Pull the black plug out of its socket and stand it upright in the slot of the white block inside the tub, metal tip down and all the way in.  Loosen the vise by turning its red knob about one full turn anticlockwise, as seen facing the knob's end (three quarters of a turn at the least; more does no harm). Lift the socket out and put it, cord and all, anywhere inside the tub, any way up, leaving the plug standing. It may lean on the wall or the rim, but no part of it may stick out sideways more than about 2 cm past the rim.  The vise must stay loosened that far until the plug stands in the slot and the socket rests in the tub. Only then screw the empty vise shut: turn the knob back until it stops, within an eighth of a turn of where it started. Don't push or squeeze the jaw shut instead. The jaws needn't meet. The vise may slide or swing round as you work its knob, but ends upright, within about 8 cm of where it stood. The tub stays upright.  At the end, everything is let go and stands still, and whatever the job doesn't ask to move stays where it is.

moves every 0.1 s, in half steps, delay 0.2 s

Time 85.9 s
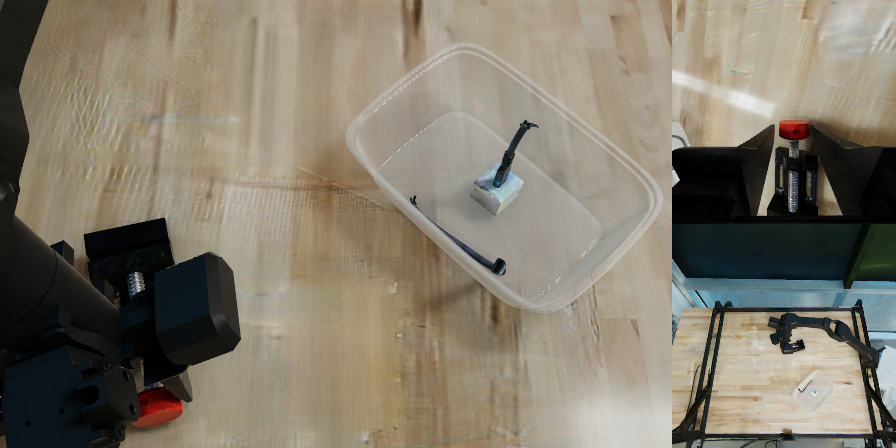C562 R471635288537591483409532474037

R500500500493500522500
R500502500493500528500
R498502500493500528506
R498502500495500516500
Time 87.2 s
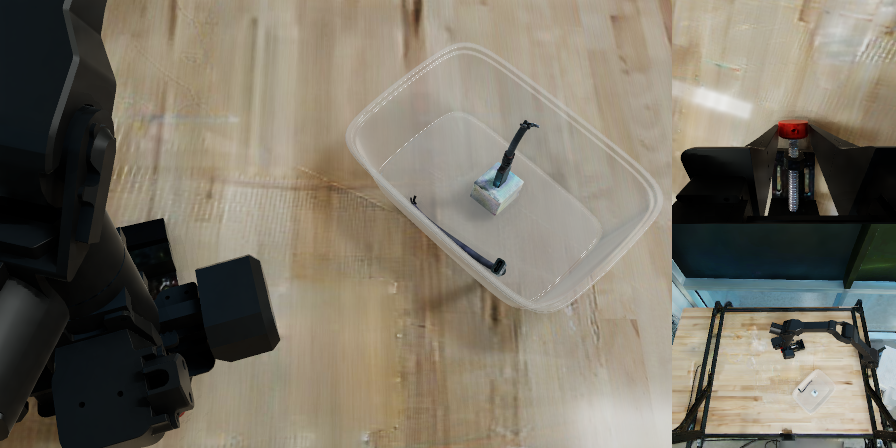C562 R471635287512596476404505472032

R498500500491500526500
R498502500493500526500
R500502502493502526500
R500502500493502526500
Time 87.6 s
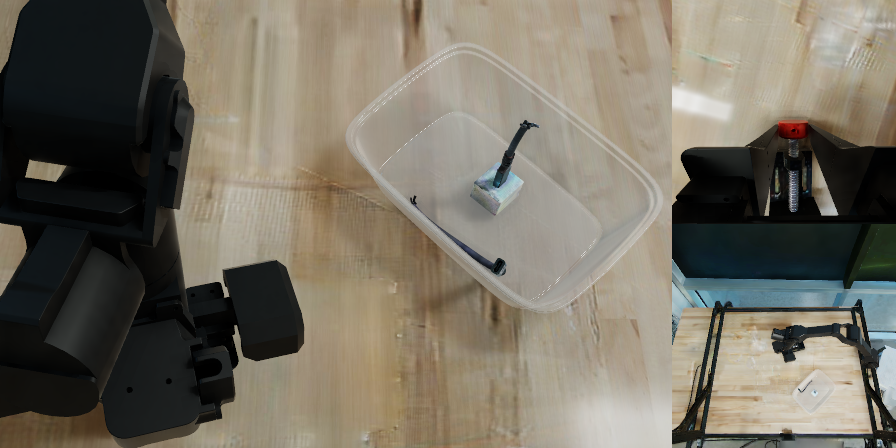C562 R471635287495596471405486472032

R500502500493500526500
R500502500493500526500
R500502502493500526500
R500500500500500500500
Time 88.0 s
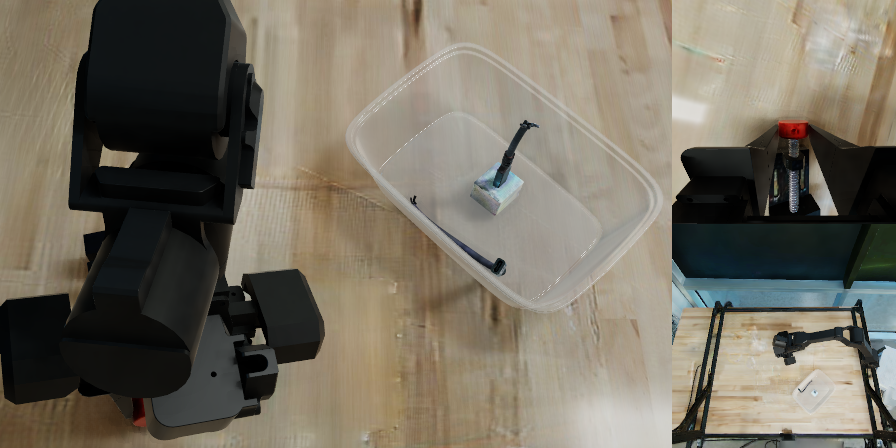C562 R471635287476591465410466473032

R500500500500500500500
hold
hold
hold
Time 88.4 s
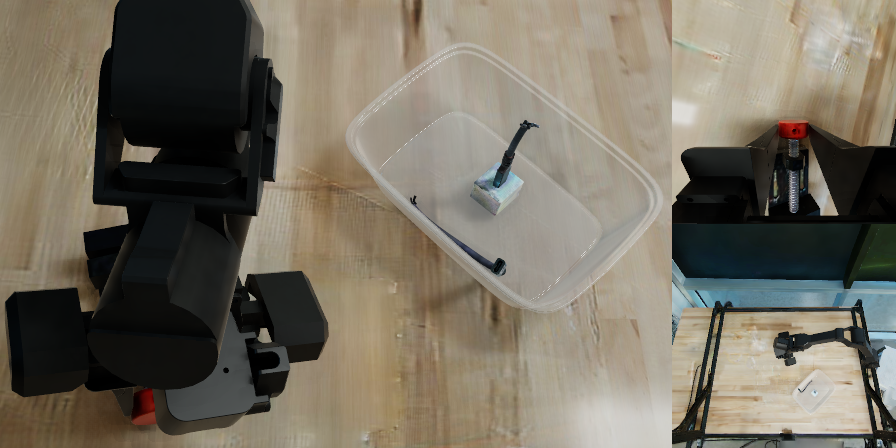C562 R470635288473589464411462474032

hold
R500502500500500500514
R502500500500500500510
R502494502500500500505
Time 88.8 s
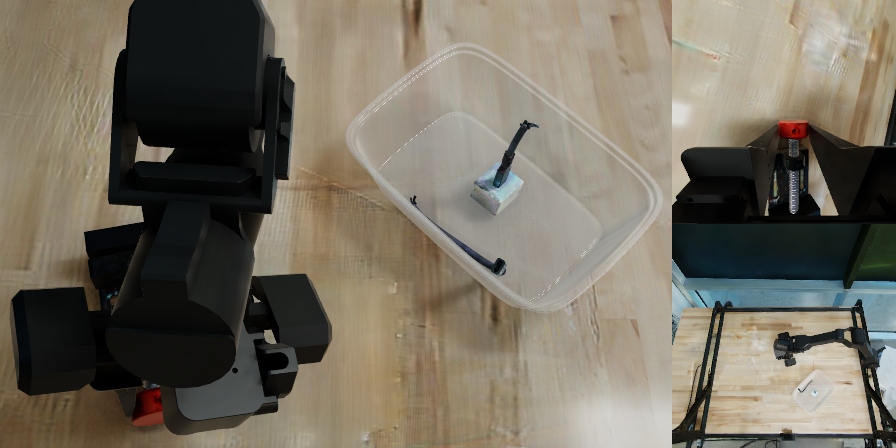C562 R470635287471589464412461474035

R504484504
R508456508500500500518
R511428512500500500514
R511398514498500500507
